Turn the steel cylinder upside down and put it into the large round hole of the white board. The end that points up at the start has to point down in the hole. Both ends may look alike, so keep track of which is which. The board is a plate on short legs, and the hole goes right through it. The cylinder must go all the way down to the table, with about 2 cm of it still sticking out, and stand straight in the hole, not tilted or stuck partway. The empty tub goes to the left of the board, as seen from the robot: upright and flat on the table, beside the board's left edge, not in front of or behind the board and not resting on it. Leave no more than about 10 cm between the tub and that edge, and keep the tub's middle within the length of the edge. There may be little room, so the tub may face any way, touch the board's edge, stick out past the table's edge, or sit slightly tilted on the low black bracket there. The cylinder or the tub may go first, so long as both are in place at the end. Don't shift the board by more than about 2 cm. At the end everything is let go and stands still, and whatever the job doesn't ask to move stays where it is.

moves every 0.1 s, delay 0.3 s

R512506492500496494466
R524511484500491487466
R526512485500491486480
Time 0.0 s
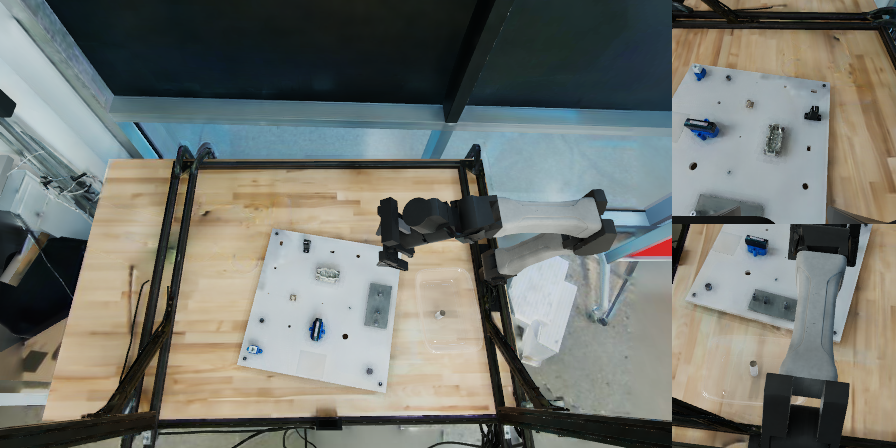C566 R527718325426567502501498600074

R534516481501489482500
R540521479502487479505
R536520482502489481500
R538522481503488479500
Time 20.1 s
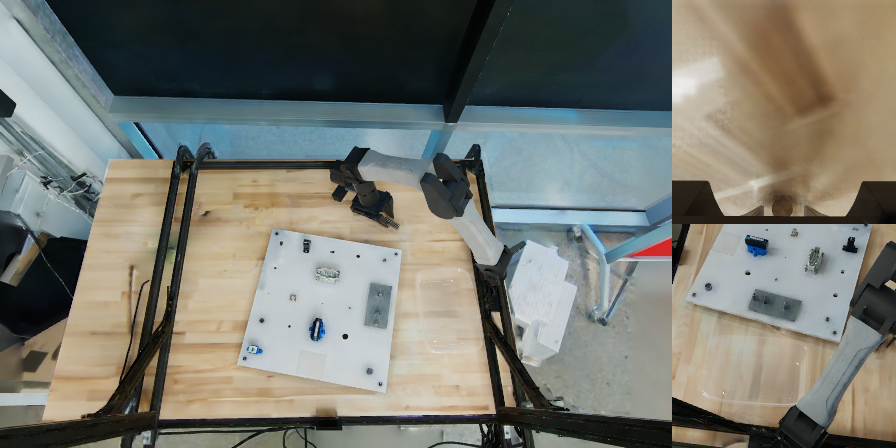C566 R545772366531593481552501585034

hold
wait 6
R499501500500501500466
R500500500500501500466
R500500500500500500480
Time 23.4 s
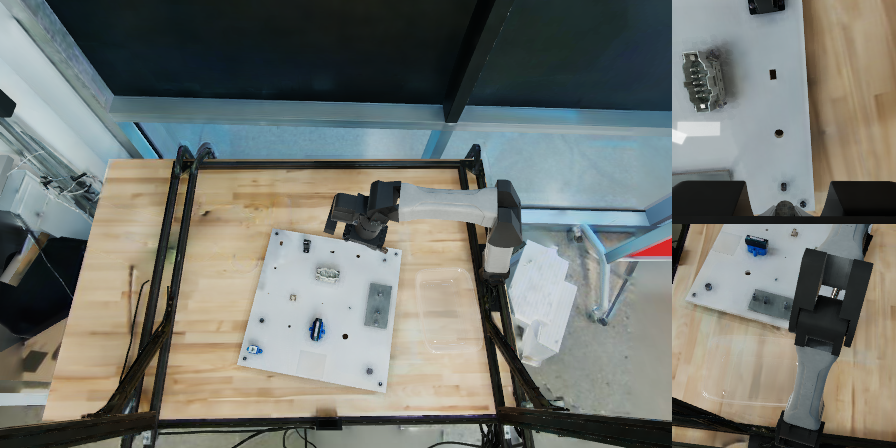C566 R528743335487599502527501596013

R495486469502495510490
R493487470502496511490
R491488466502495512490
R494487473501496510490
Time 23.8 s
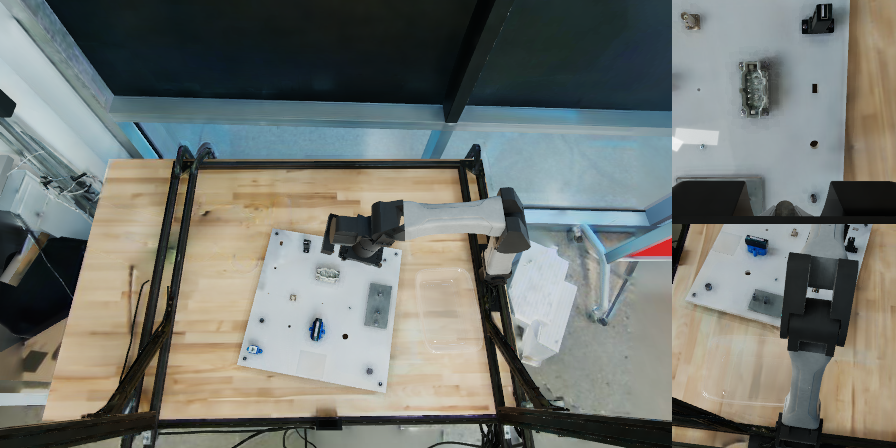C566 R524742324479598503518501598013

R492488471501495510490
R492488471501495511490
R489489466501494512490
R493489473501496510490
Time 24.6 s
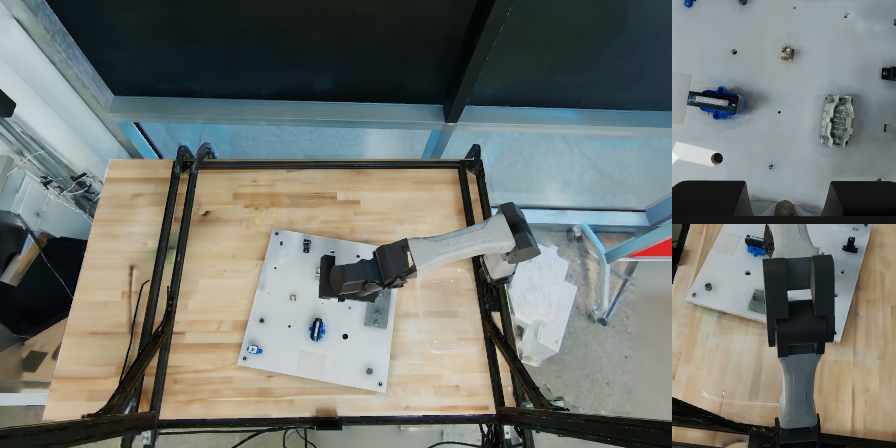C566 R515743302461592501502500600013

R489496471499494510490
R487499473500494510490
R489502476500495509490
R489507479500493509490
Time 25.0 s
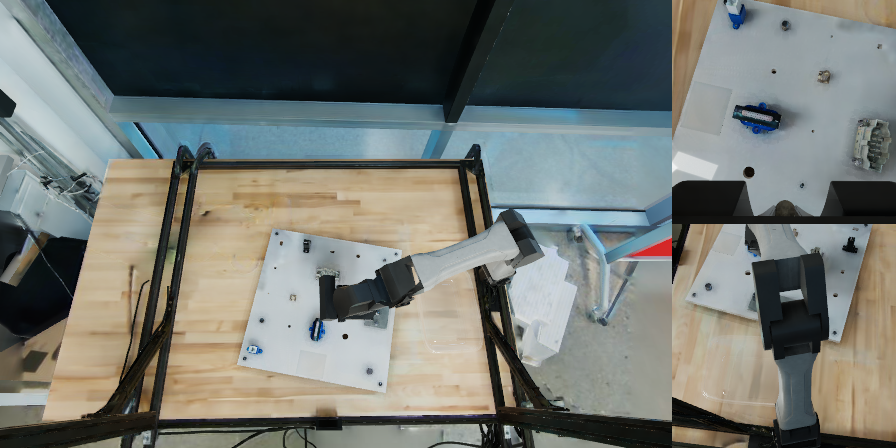C566 R511742292452587497494501600013

R491509483500492510490
R491509487500492510490
R492504490500493509490
R492499493499495509490
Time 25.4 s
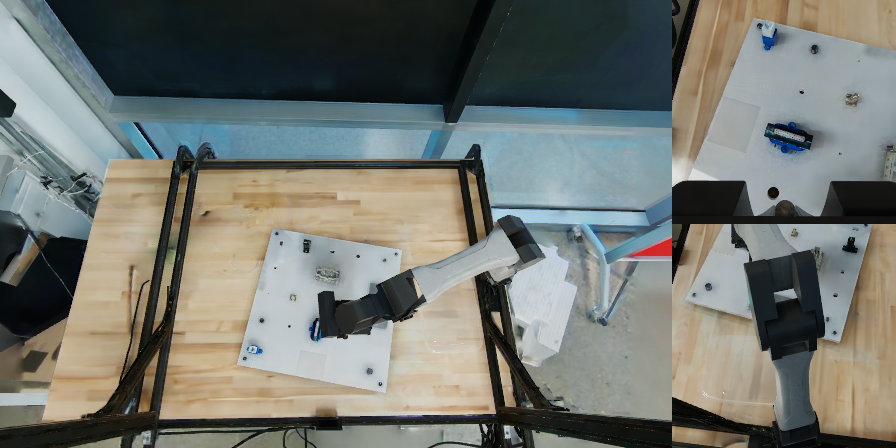C566 R508743284444583493489501599013

R493497495499496509490
R496499498500496507490
R498498499500497506490
R497495498499497507490
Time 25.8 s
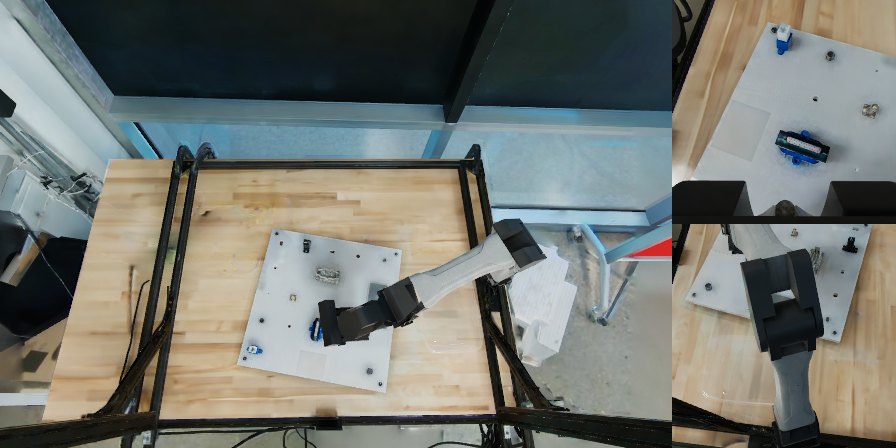C566 R505749281439578489483501599013

R498495498499497507490
R499493499499497506490
R499488499500497505490
R499484498500498504490
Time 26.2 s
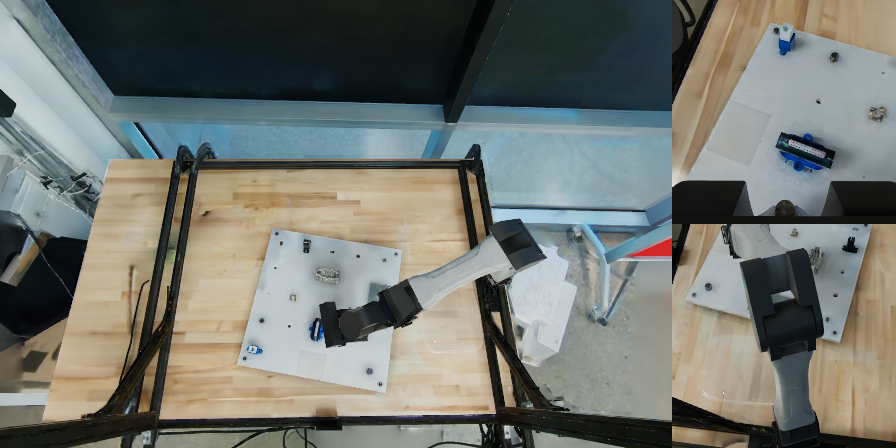C566 R504752281436576488482500598013

R500484498499498504490
R501484499500498503490
R501485499500498503490
R502486500
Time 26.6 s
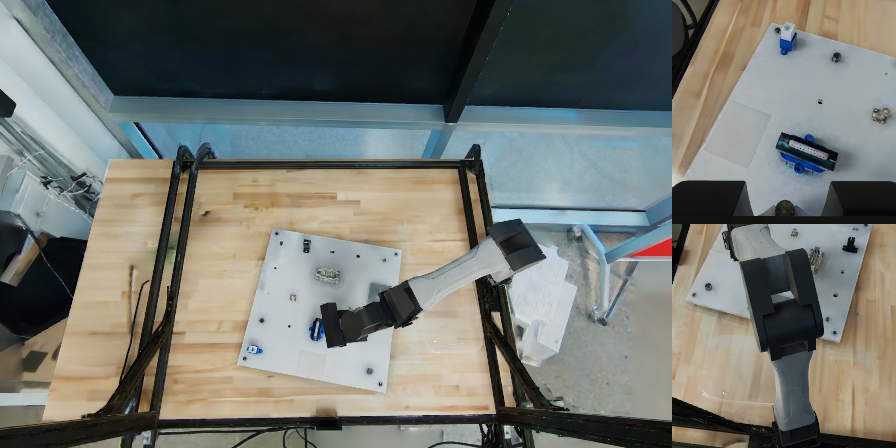C566 R504754281435575487481500598013

R502488500
R502494500
R502500501
R502503501
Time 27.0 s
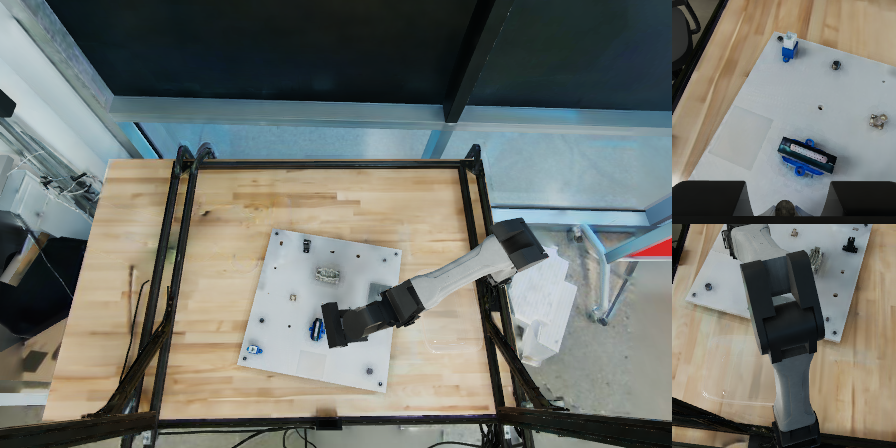C566 R504751280433573486480500598013

R502503501
R502503501
R501503500
R501502500
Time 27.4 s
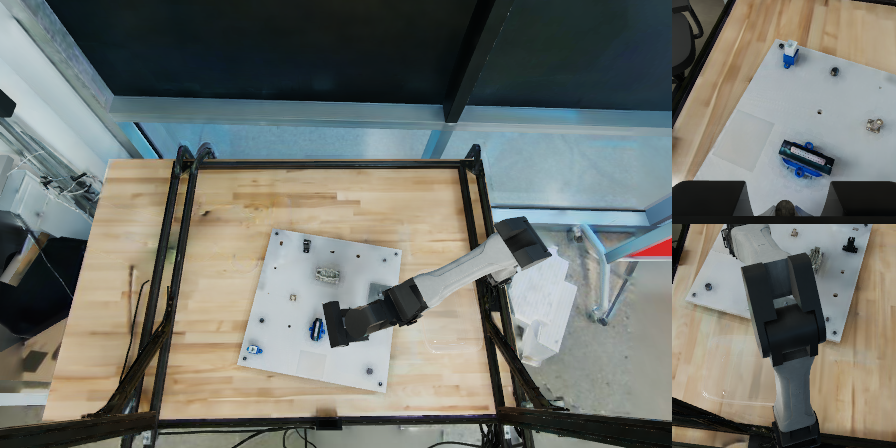C566 R504750280432572486479500598013

hold
hold
R501504499500500498490
R502507498500500497490
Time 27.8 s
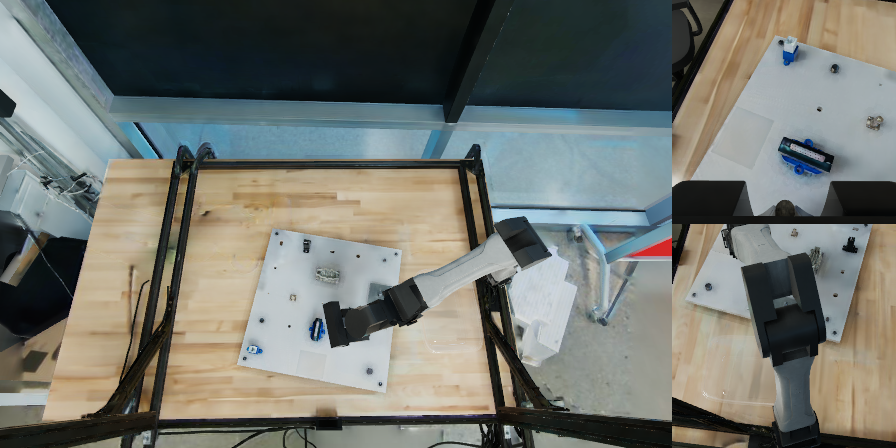C566 R504750281433573486479499598013

R502507498500500497490
R501508497500500497490
R501510496501501496490
R501510496501501496490
R500509496500501497490
R499507498
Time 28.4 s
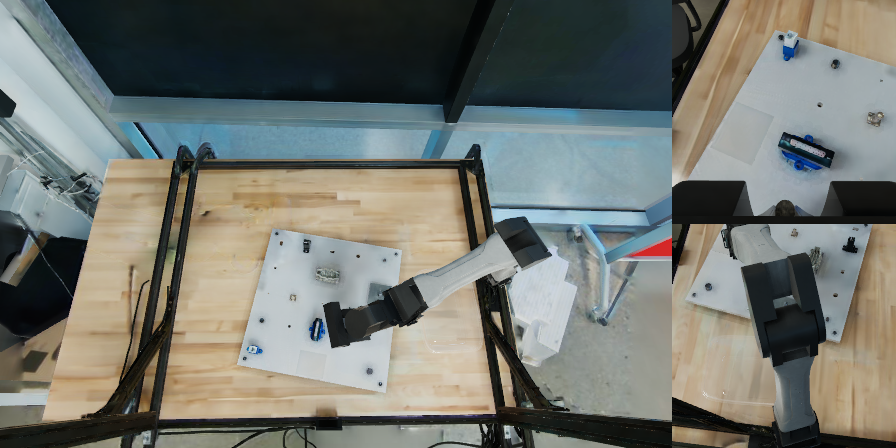C566 R505751281434574486479499598013

R498506499
R498506499
R498506499
R498505499
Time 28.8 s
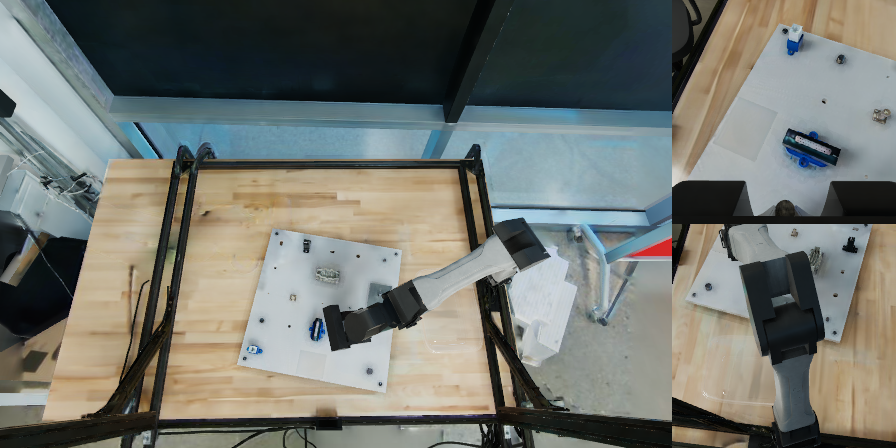C566 R506752280435575486478499598013

R498503499
R497499499
R497497499
R498497500
hold
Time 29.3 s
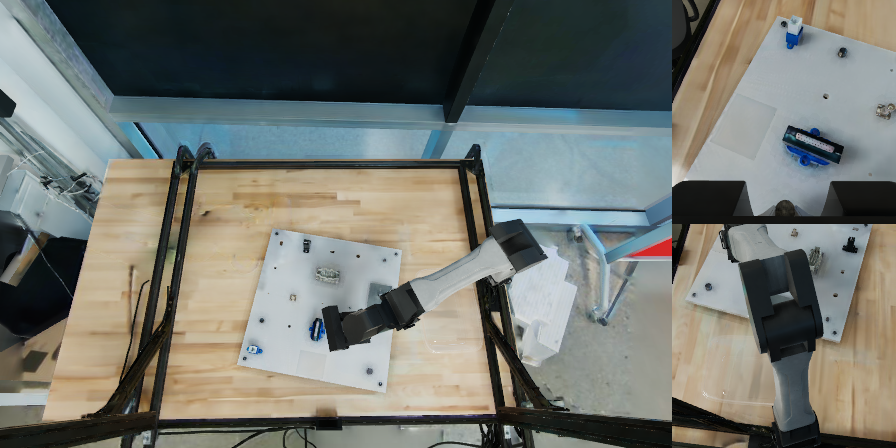C566 R506754280437576487479499598013

hold
hold
R501505500
R501508501
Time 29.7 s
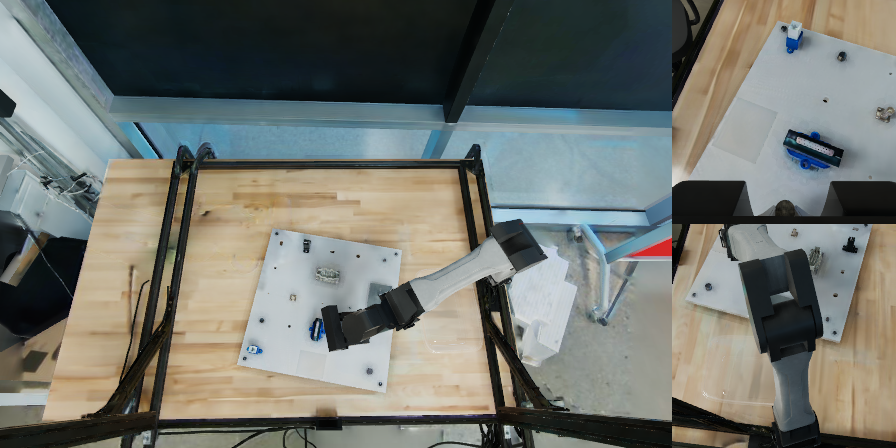C566 R505753279436576487479500598013

R501508501
R501510501
R502513501
R503515502
R503516502
R503515502
R503513501
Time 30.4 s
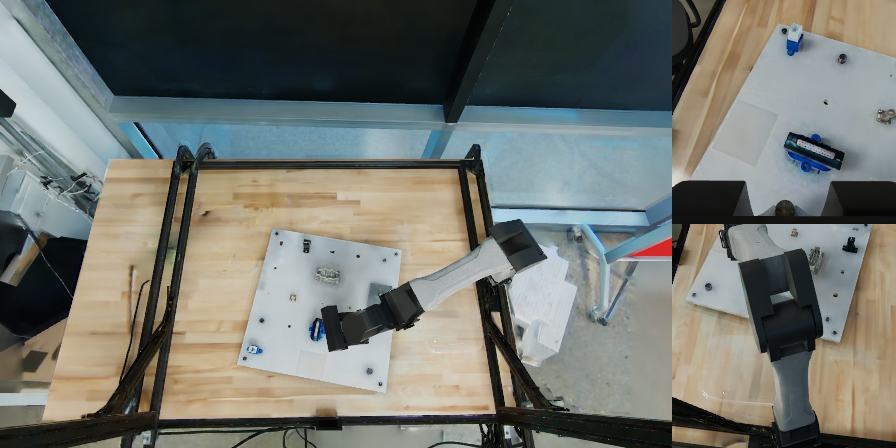C566 R505754279435575486479500598013

R502510501
R502509501
R502508501
R503508501
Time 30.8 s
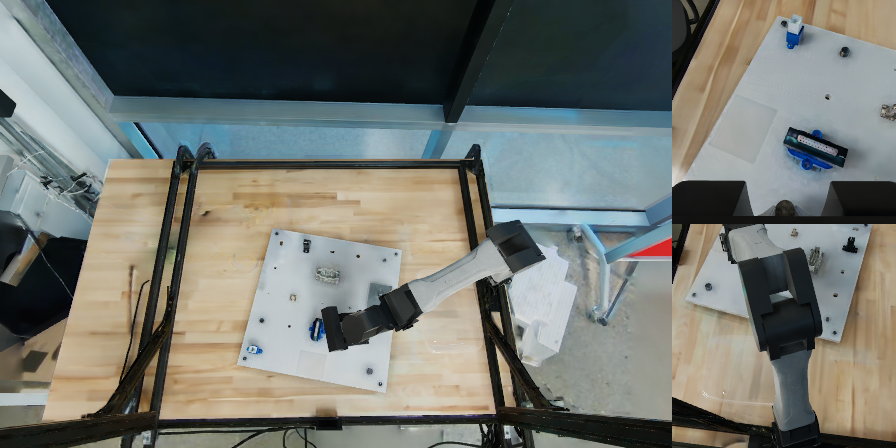C566 R505756279436576487479500598013

R503508502
R503508502
R503507502
R503506501
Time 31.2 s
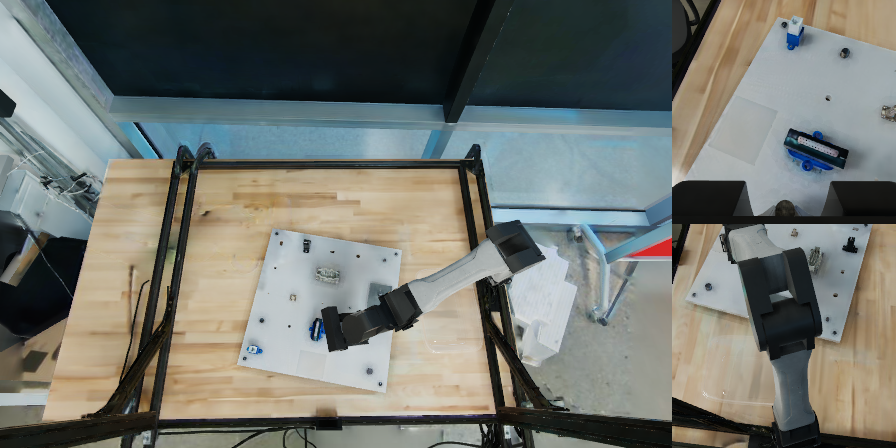C566 R505756279435575486479500598013

R503505501
R504504501
R504504502
R504504502
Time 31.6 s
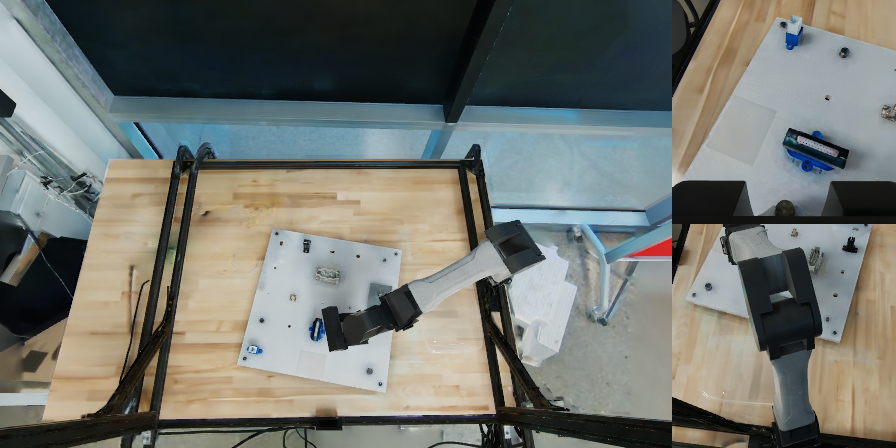C566 R505757279435574487480500598013

R504504501
R504503501
R504503501
R503503502
R504503502
R504503501
R504503501
R504503501
R502502501500499502490
R501501500499500505490
R502500500499500508490
R501500501499500510490
R502500501499500510490
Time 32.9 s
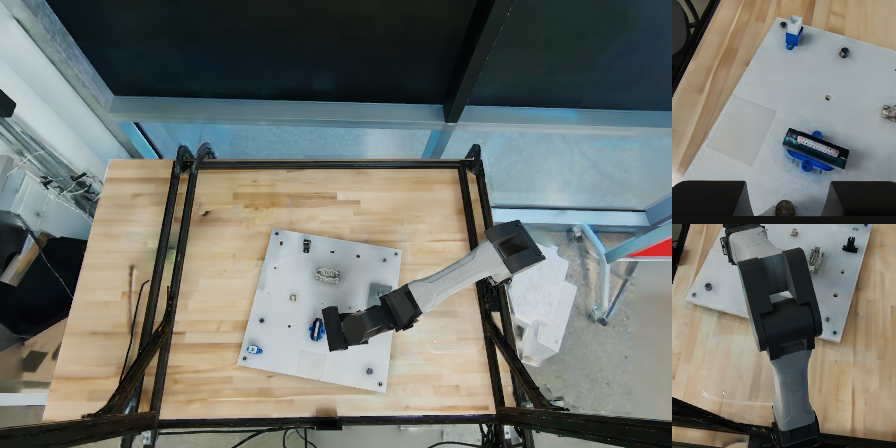C566 R505757279434574486480500598013

R502500501499500510490
R502500501499500510490
R503500501499500511490
R503500501500500511490
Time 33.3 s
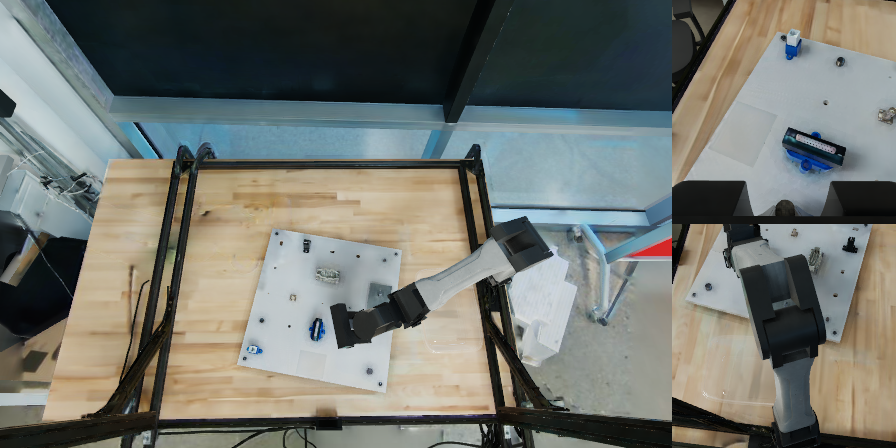C566 R505757280427567484480501598013

R503500501500500511490
R503500501500500510490
R503500501499500510490
R503499501499500510490
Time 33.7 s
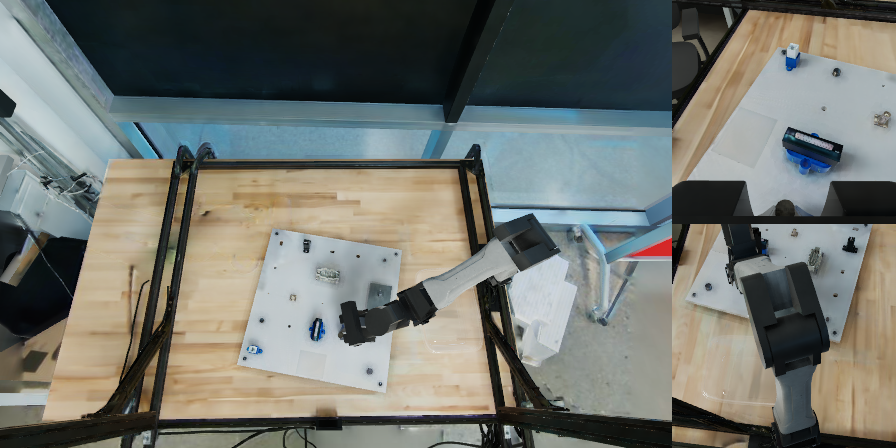C566 R506756280420558483479501598013

R503499501499501511490
R503498501499501511490
R502496501499501511490
R501494500499501512490
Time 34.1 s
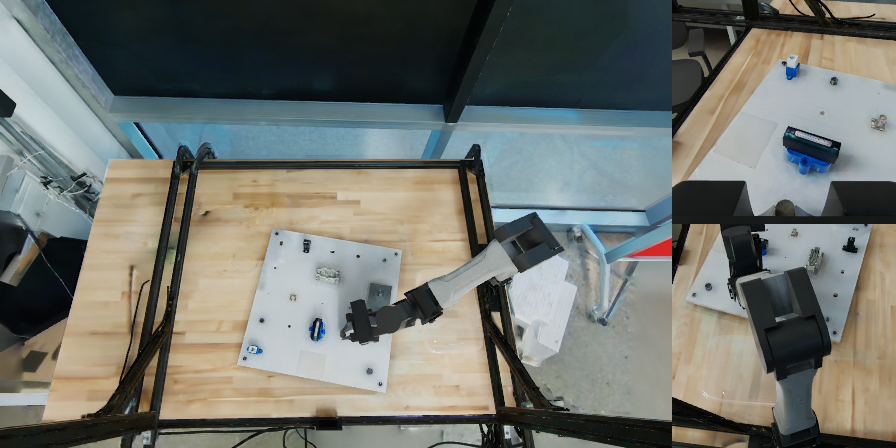C566 R507757280415549481479501598013

R501495500499501512490
R500497500500501510490
R499500499500501508490
R498502499500501505490
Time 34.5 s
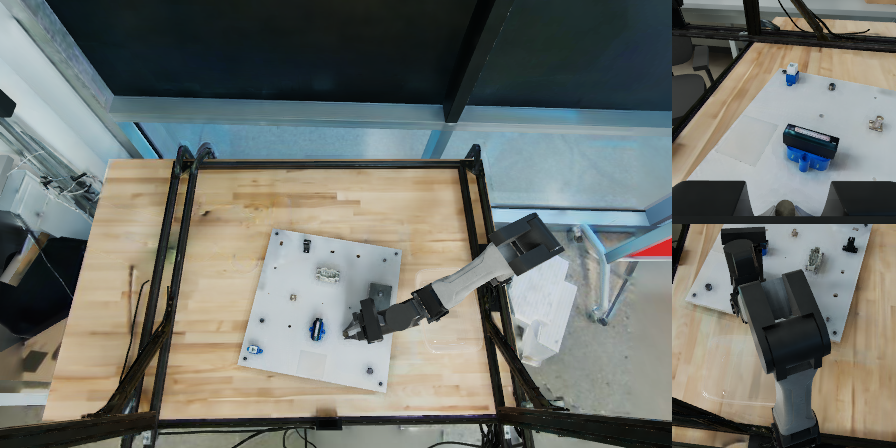C566 R508757280411541480479501598013

R498503499501501504490
R497502499501501503490
R497498499500501503490
R497495499500501503490
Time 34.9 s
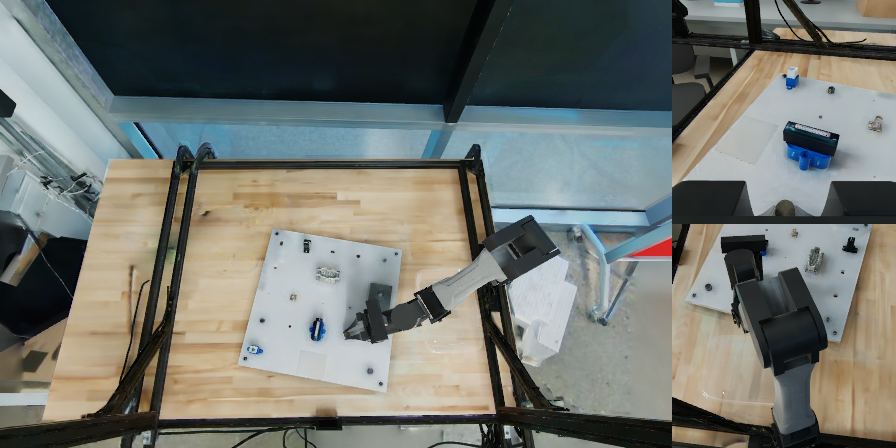C566 R509759280409535480479500598013

R497493499500501503490
R497493499500501503490
R497493499500501503490
R497493499500501504490
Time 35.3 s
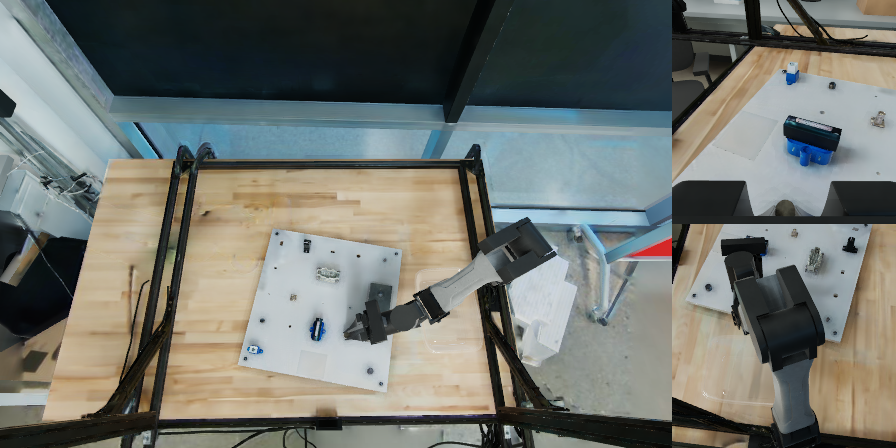C566 R509761280409536480479500598013

R497493499500501503490
R497493499500500503490
R497493499
R497493499
R497493499
R497494499
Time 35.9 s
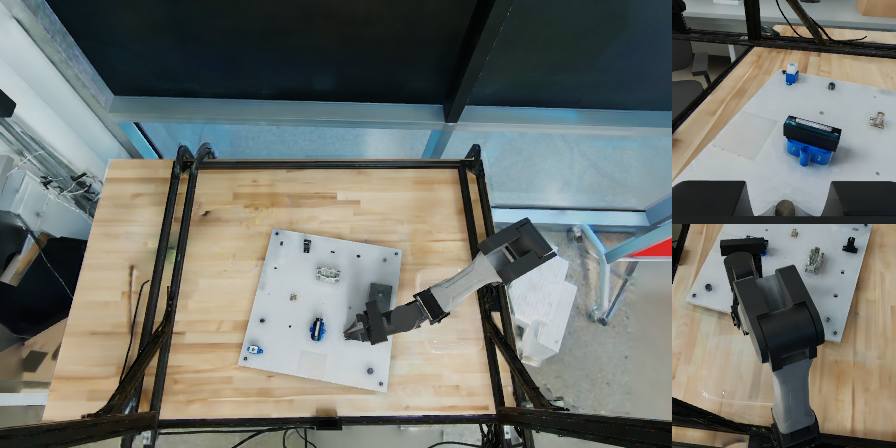C566 R509761280408535481479499598013

R498494499
R498494499498501502532
R498494499498501502532
R498494499498500502529
R498495500499501502508
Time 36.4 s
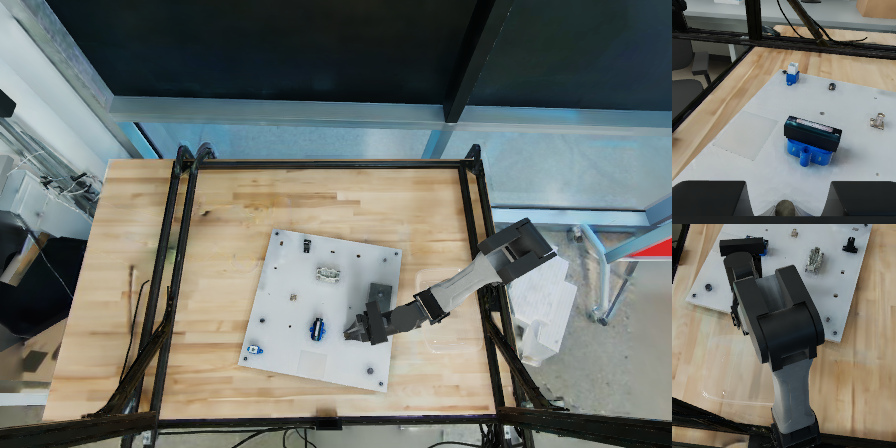C566 R509761280408535481479498598013

R498496501
R499498501
hold
hold
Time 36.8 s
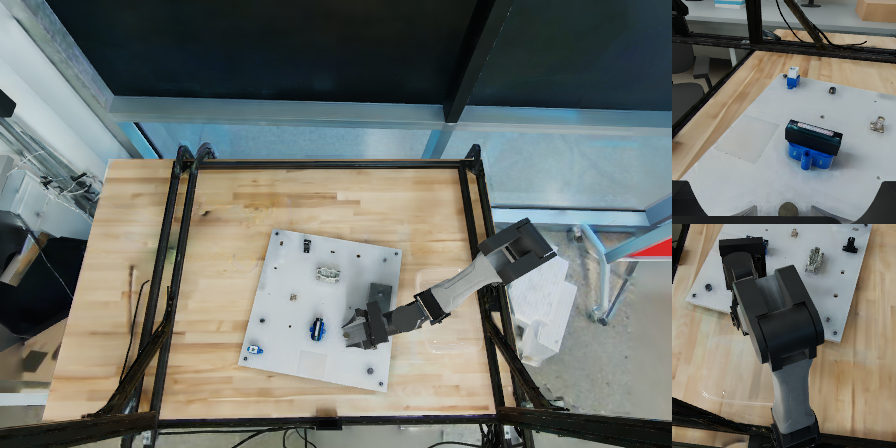C566 R509760280408533480479499598045

R503481501499498499500
R506463501499495498500
R512453503498489496500
R516454504498484494500
R522474508499479489500
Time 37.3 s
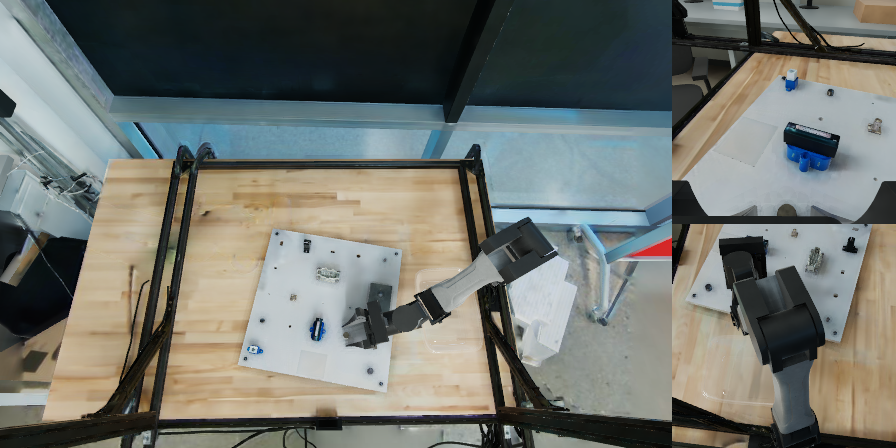C566 R509757280408533481479499598045

R529494508501474486500
R534508506502471483500
R537512503502469483500
R538510502502468484500
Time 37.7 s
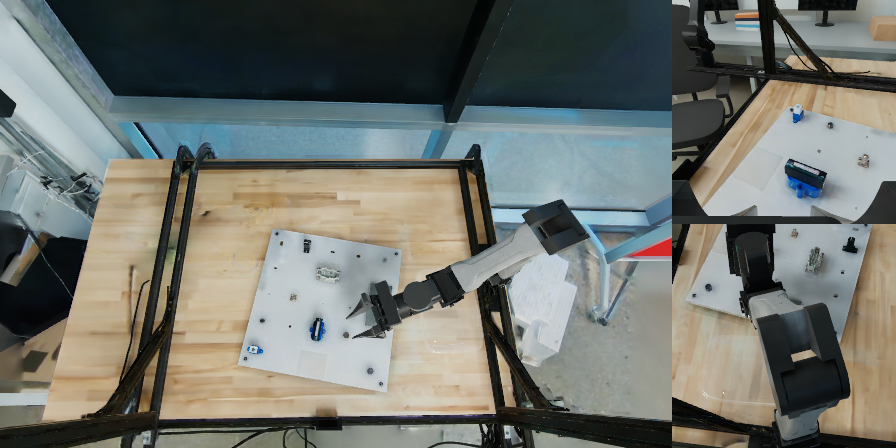C566 R512739283410529469468504595045

R537504501501468486500
R537501501500468488500
R537500502499468488500
R539501503500468488500
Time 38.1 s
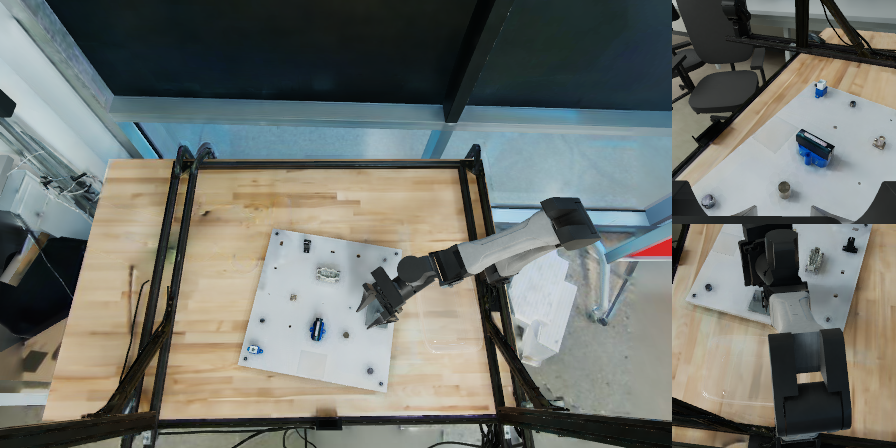C566 R520741288424542449448509585045

R539501504500468488500
R540503504500468488500
R541508506500468486500
R543509507501469486500
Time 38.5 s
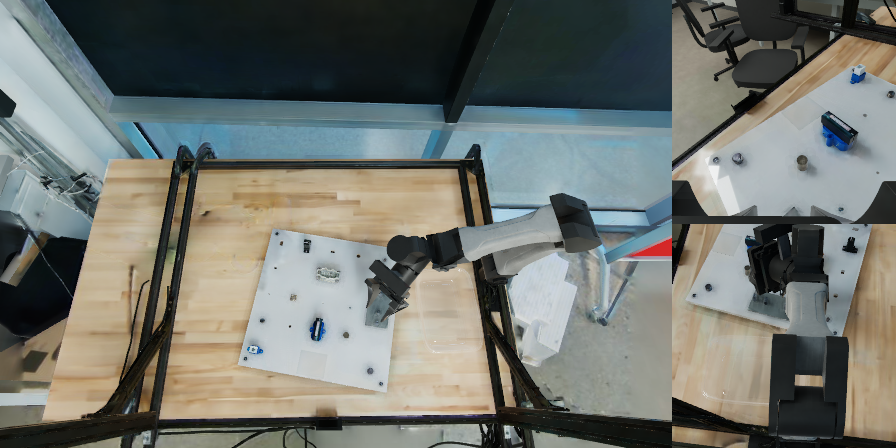C566 R528740290444548433429514569045

R544508508501469486500
R544506508501470487500
R544505509501471488500
R543505510501472488500
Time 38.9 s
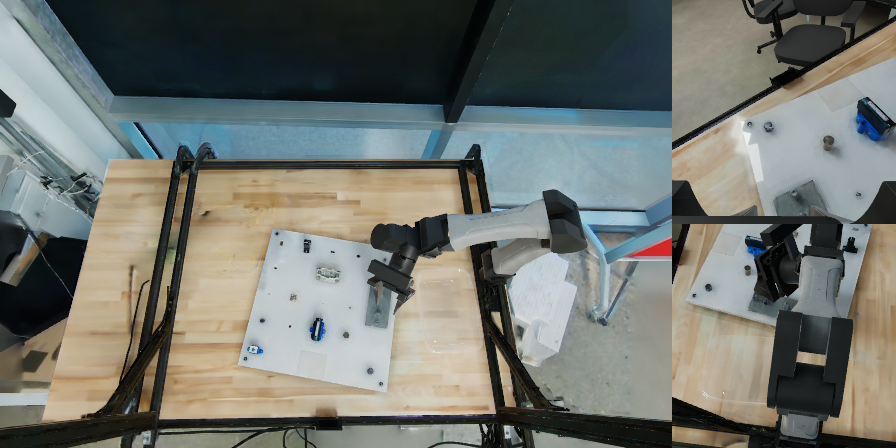C566 R534741293465553423416519551045

R539505509500475489500
R531503508500480492500
R525504508501484494500
R519504508501487496500
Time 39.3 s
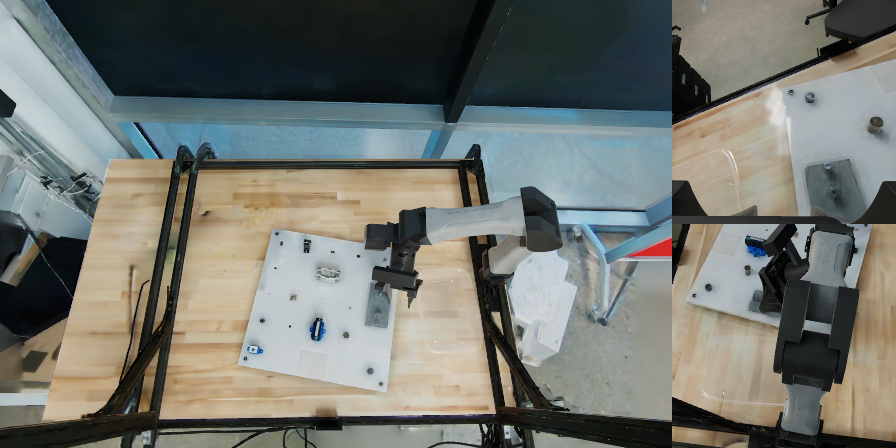C566 R545744296496559419407527524045

R513505508501489496500
R510506507502491497500
R507505507502492497500
R507505506502493497500
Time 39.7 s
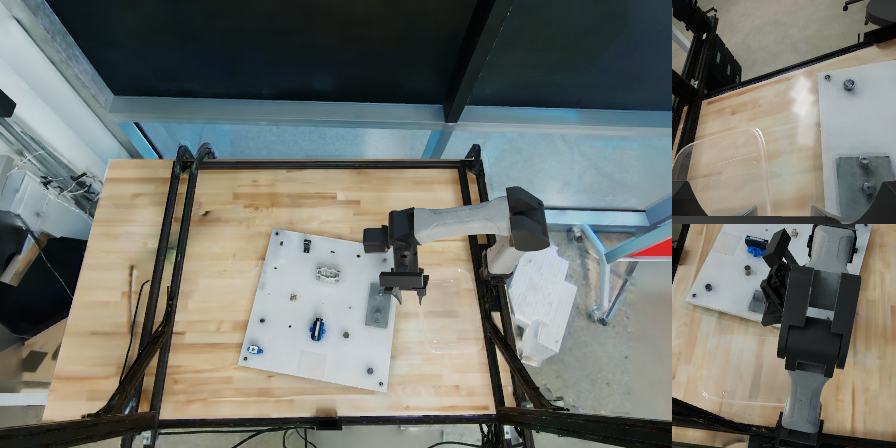C566 R553746297512559420406532509045

R507506506501493497500
R505504505501494497500
R504502503500496497500
R502500502500498497500
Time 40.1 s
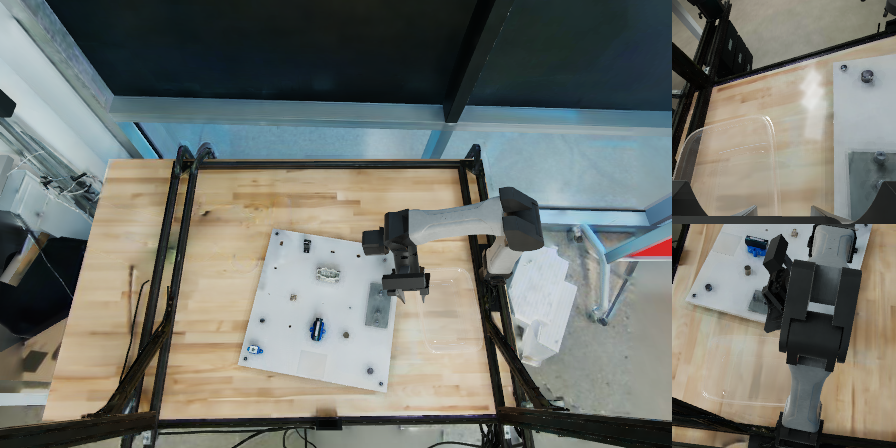C566 R555748299518560422406533503045

R501499502
hold
hold
hold
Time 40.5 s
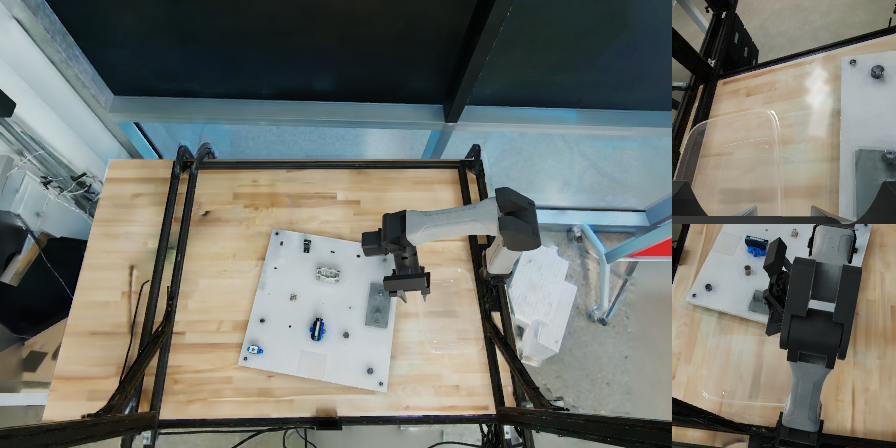C566 R556749299522560423406533499045

hold
hold
hold
hold
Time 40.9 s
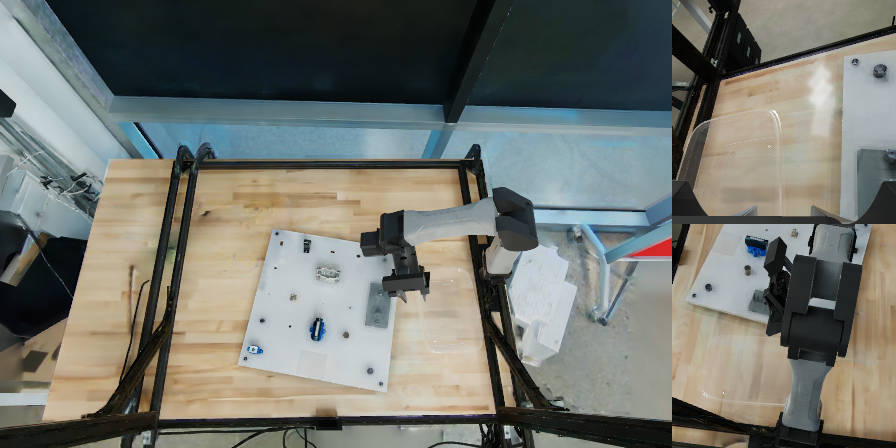C566 R556749299524560424406535498045

hold
hold
R503509496
R506516493
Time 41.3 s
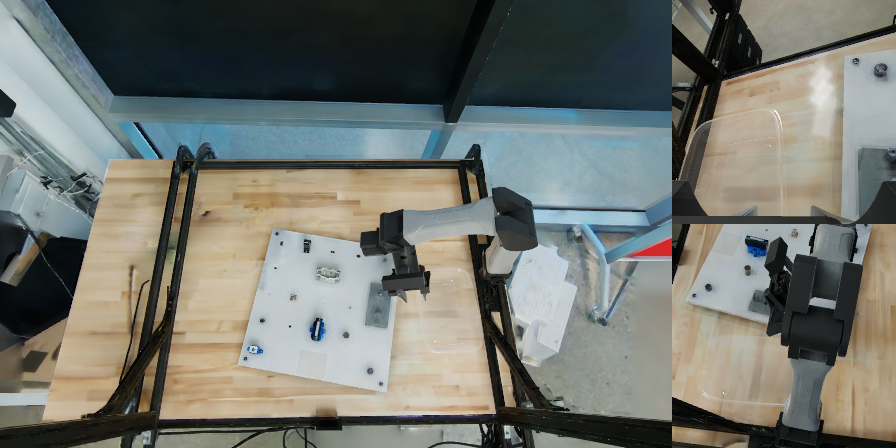C566 R557749300524560423407536499045

R508519491500499500500
R507519491500500501489
R504516490500500502489
R503515491
R502510492
R501508493
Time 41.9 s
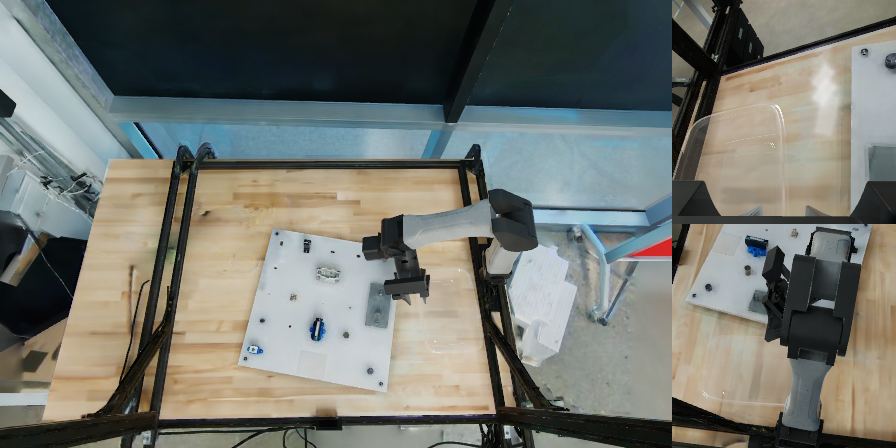C566 R559754299525560424407537498034

R502507492
R503507492
R504508491
R503507491
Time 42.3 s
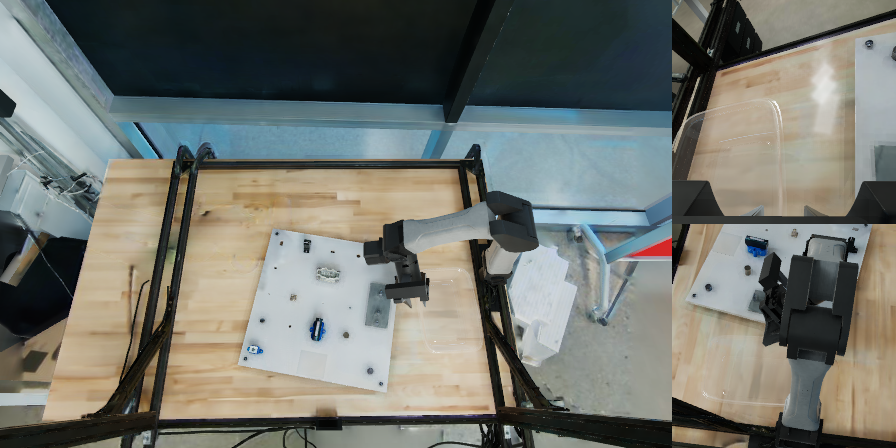C566 R560757298525560424407536498034

R502504492499501501466
R501501493498501501466
R501500494498501501480
R501500495
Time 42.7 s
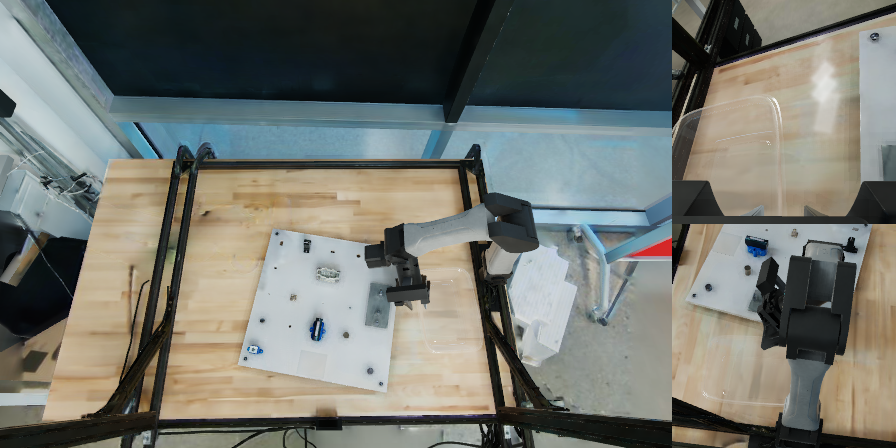C566 R561760297525561425407536498034

R502499495
R502499495
R502499495
R502499496
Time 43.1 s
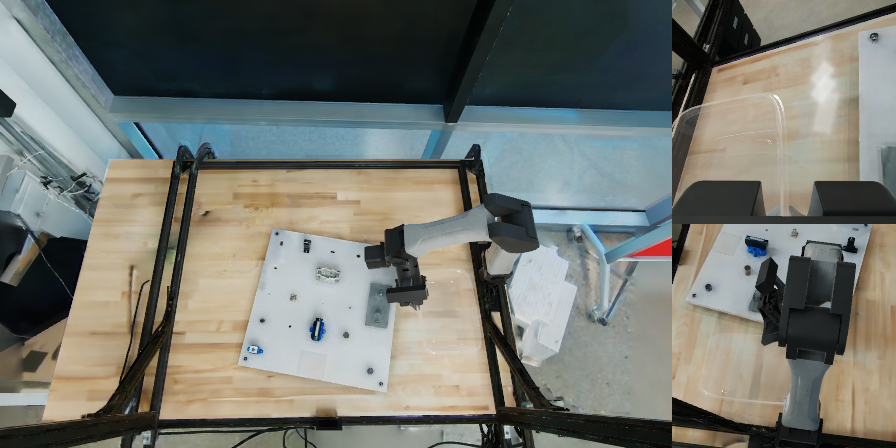C566 R560760296525561425407536498005

R500499497
hold
hold
hold
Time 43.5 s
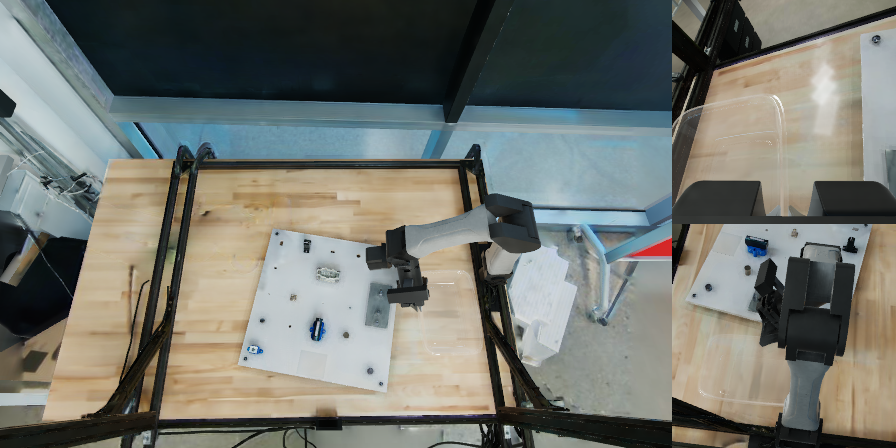C566 R561760295525560424407536498005

hold
R493479498500503501495
R488459496500506501495
R480441493500510500495
R478432491500513498495
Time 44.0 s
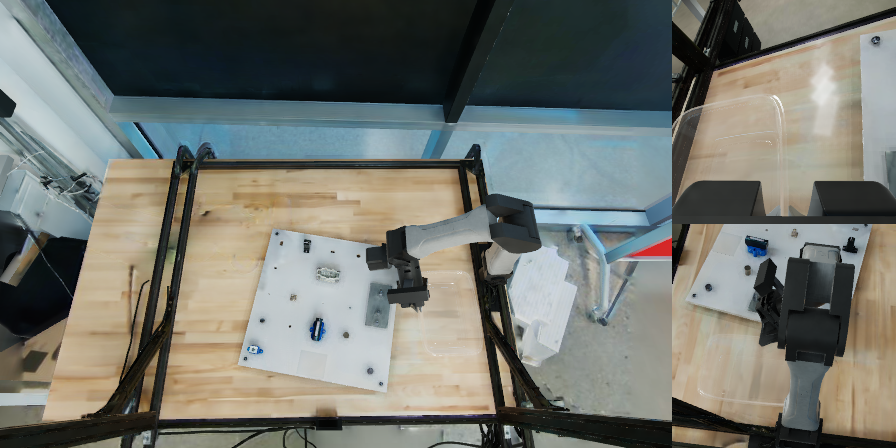C566 R561760295525560424407536498005

R478443487499519494495
R477457483499523491495
R474471481499527490495
R466478480499529493495
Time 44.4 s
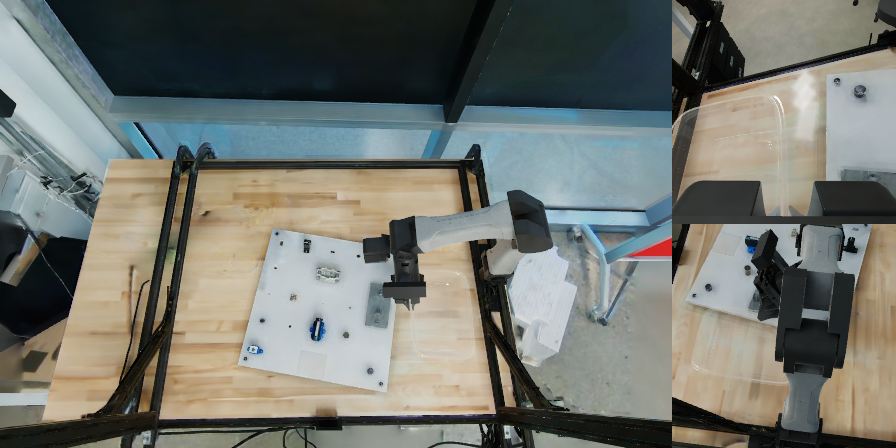C566 R551744293513562422404528506005

R458481480499530496495
R454482480499531498495
R452487481500532498495
R452490483501533498495
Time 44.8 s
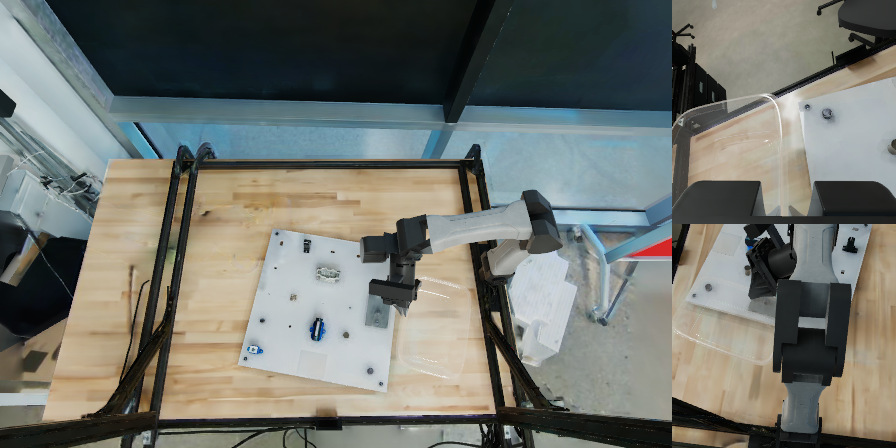C566 R544736288498560420410534528005

R451493485501534498495
R451494486501534498495
R449495486501534498495
R447497486501535498495
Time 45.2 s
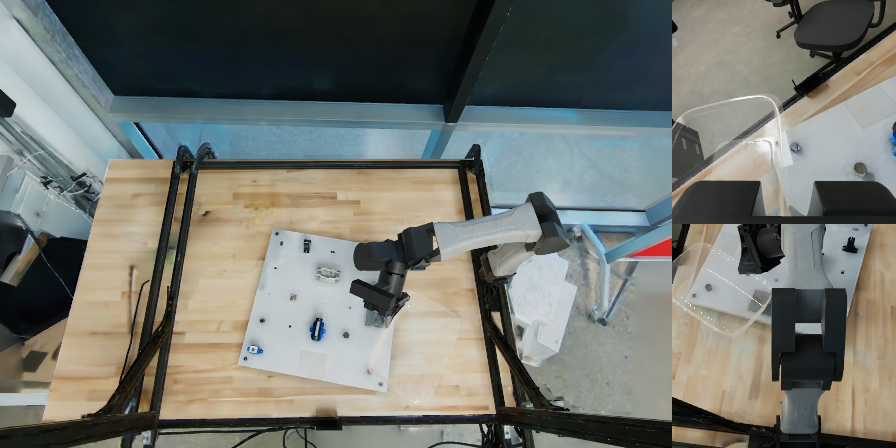C566 R533732281480559422419535547005

R444499485501534498495
R441500486501534499495
R452499492501527500495
R453499493501527501495
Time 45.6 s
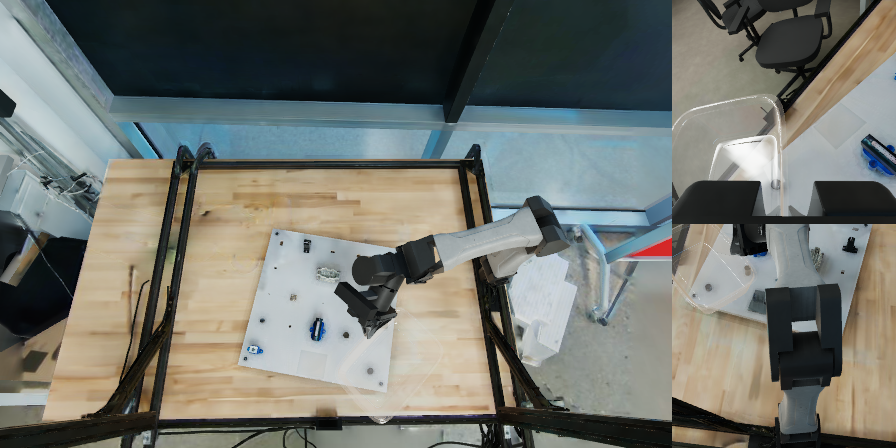C566 R519731275459561432437535569005

R452500492501527500495
R456501493501524501495
R455504491501524501495
R454507491501525500495
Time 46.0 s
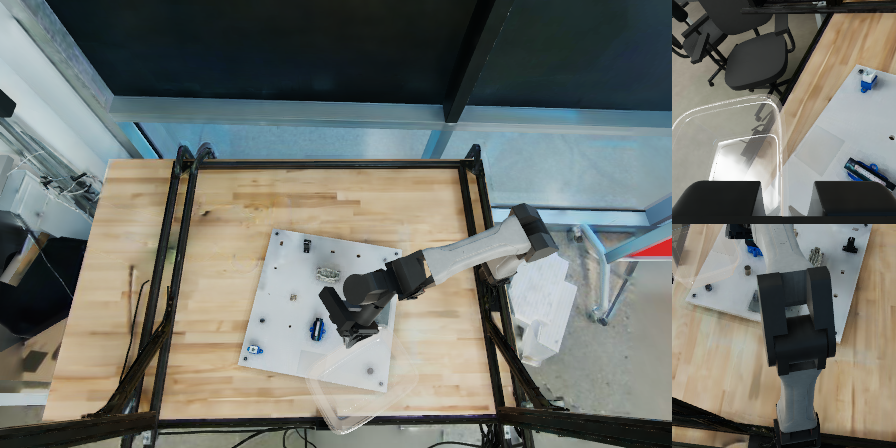C566 R507731270445562444456535582005

R454506492501523500495
R453508490501523501495
R454511491501523500495
R451513490501524500495
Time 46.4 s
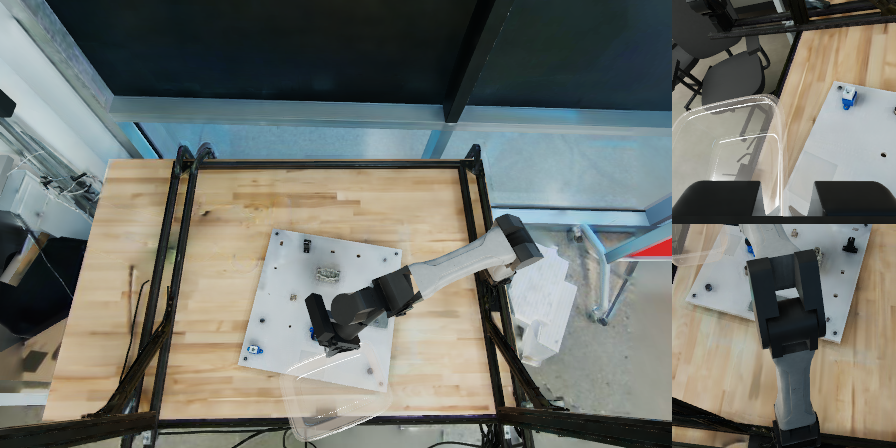C566 R497732266436562454470535589005

R465512495501518499495
R468518498502518498495
R468521498503519497495
R459524494503521498495
